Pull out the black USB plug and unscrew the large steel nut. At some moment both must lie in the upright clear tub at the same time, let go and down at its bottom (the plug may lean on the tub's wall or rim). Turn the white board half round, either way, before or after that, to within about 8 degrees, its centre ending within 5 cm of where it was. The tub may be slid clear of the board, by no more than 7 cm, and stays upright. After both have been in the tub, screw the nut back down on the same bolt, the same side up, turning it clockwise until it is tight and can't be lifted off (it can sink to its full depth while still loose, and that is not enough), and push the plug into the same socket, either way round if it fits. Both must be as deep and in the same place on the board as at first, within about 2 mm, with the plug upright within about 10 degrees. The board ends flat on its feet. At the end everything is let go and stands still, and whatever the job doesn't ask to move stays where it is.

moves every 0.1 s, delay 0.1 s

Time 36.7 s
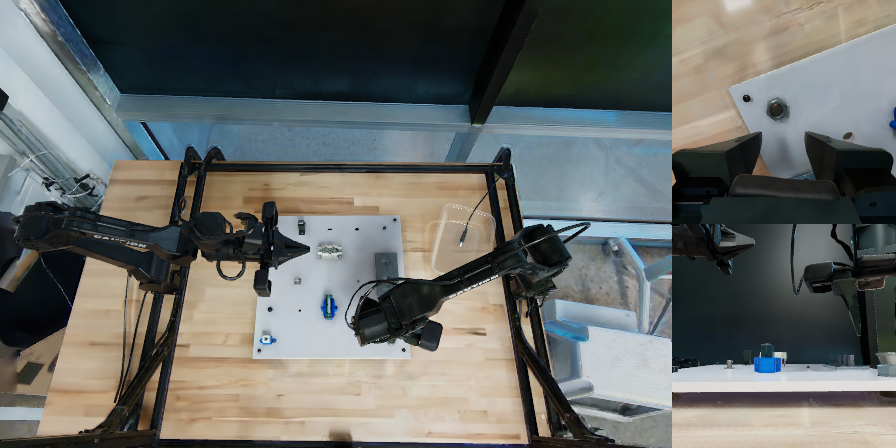C565 R532743291499600501407498537041

R501507496499504500500
R501507497500504499500
R500505497500504499500
R501506497500503499500
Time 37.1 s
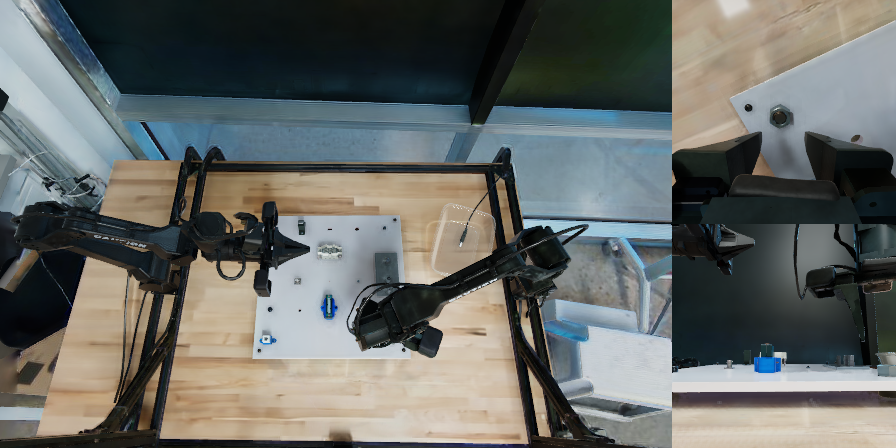C565 R532745290499600501410499543041

R501506497499503500500
R501506498499503500500
R501504498
hold
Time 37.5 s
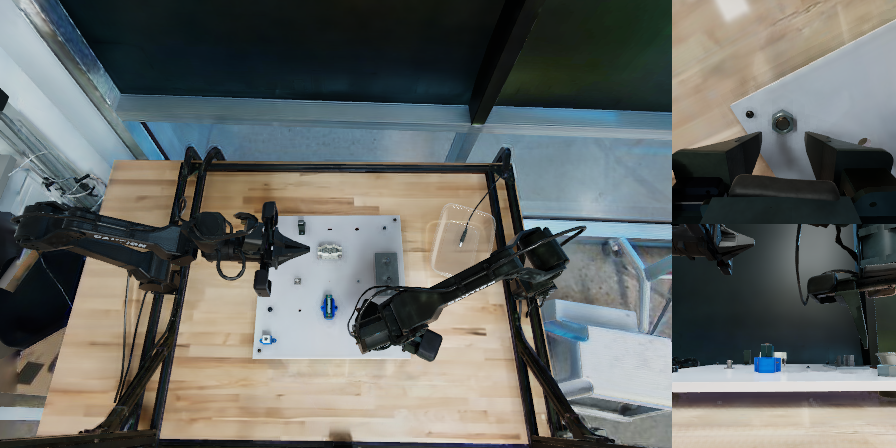C565 R532747289499600500411499546041

hold
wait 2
R500506500
R499511500
R500512500
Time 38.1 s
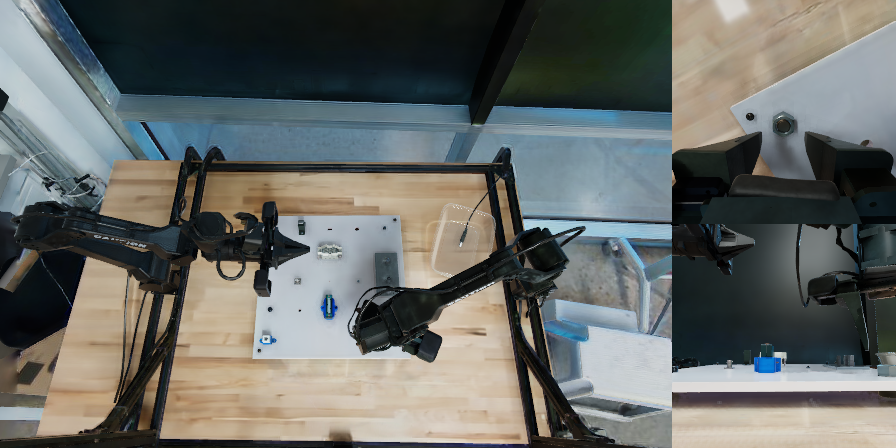C565 R532749289499600500411499546041

R500507500
R500505500501501500500
R500505500
R500507500
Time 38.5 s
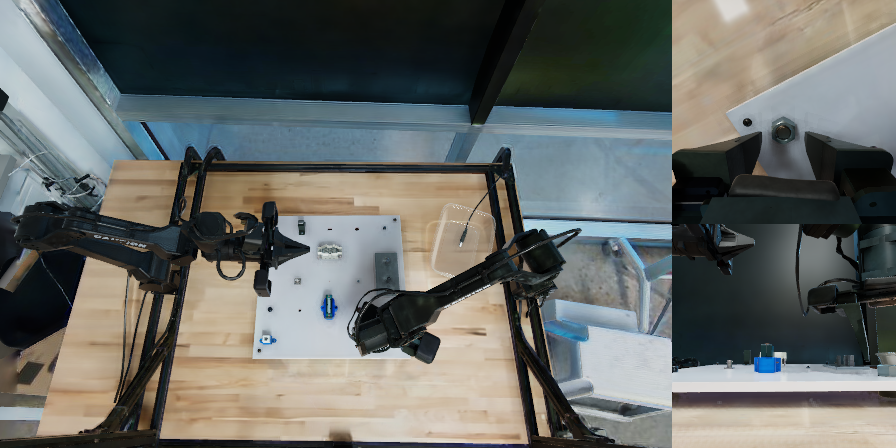C565 R532752289499600500412499547041

R500507500
R500507500
R501505500
R501502500500500499460
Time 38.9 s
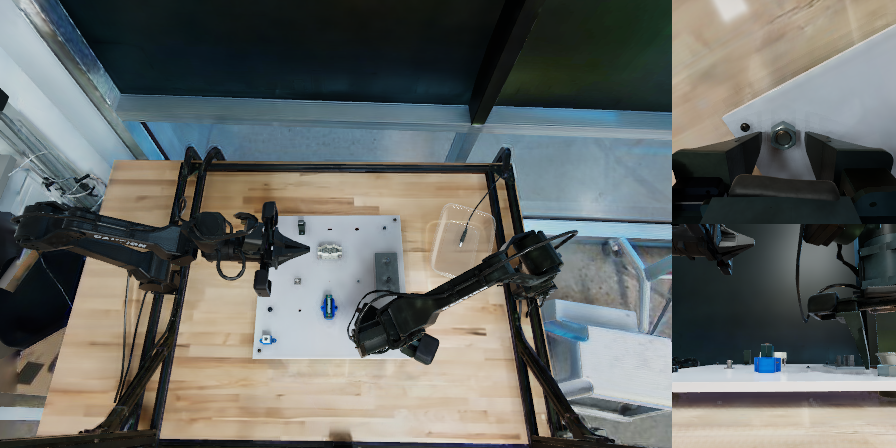C565 R532754289499600501412499547041

R500501501500500499460
R500500500500500500472
R500500500500500500477
R500500500500500500477
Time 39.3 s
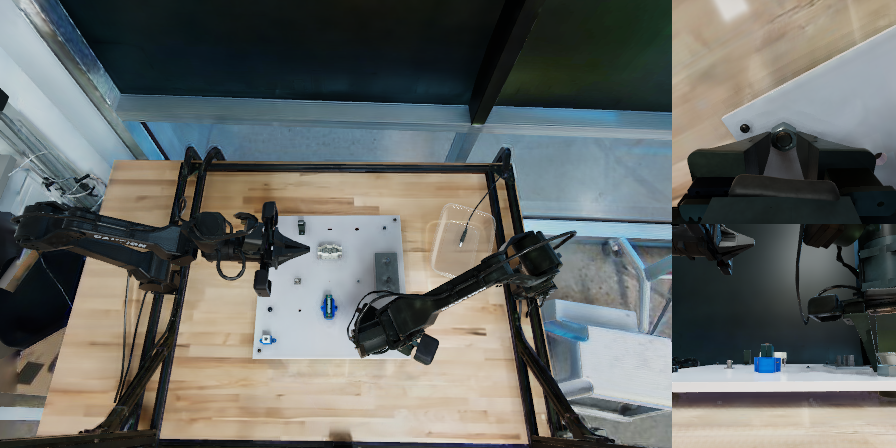C565 R532755289500600501412499547023

R500500500500500500477
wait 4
R500500501500481500490
R500500501501461500490
R500500500501451501490
R500500499501451501490
R500500500502452501490
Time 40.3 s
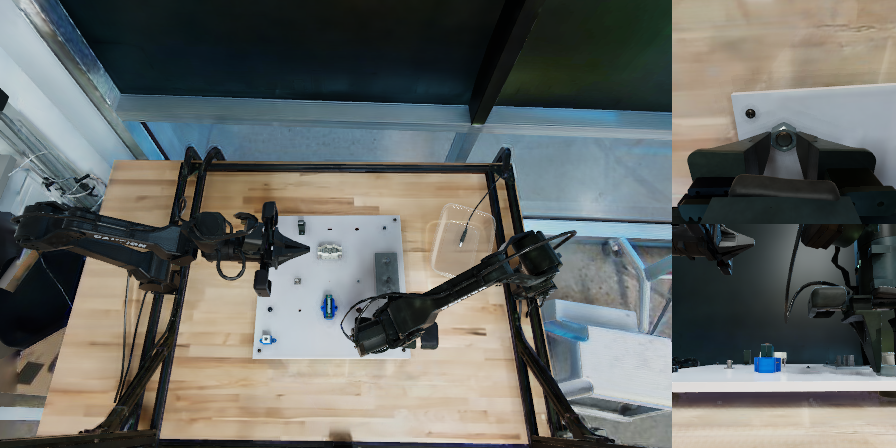C565 R532755289500600500400500499023

R500500500502451500490
R499500500502451500490
R499500500501452500490
R500499500500471501490
